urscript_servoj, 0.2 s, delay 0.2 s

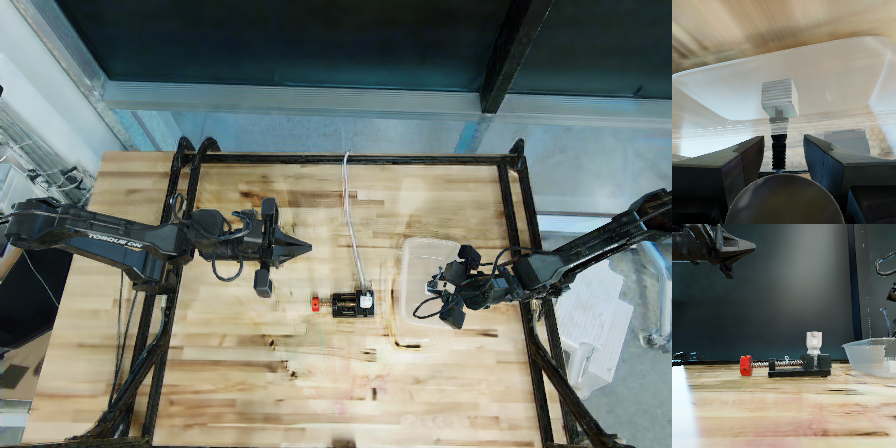R joints 20 60 17 -10 27 32, 251 8 52, 65 -25 -72, 36 93 1, 32. Camera 477 303 1040, 1 -41 -91, -100 -2 0
servoj([0.3500, 1.0524, 0.2888, -0.1704, 0.4751, 0.5588])
rq_move(154)

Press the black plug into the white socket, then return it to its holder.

servoj([0.3401, 1.0853, 0.2752, -0.1183, 0.4691, 0.5418])
rq_move(255)
